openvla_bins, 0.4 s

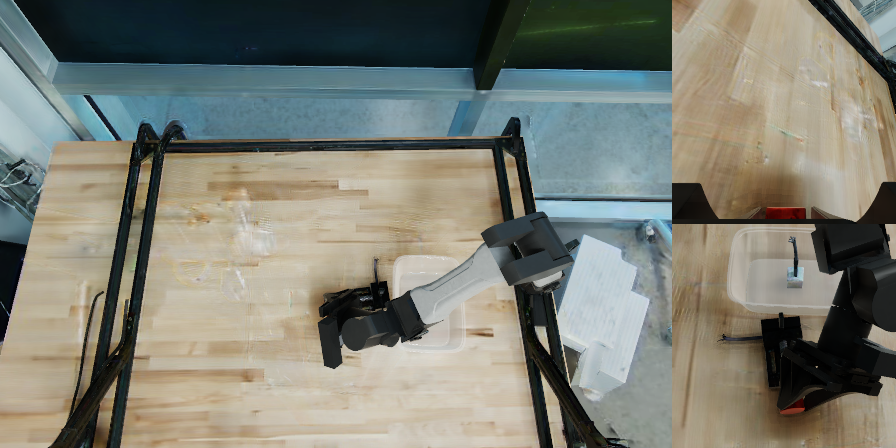R -13 176 1067, -77 -7 64, -13 -96 -26, 42. Camera 1076, 0 -40 -92

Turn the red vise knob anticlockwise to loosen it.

128 128 128 126 128 128 62
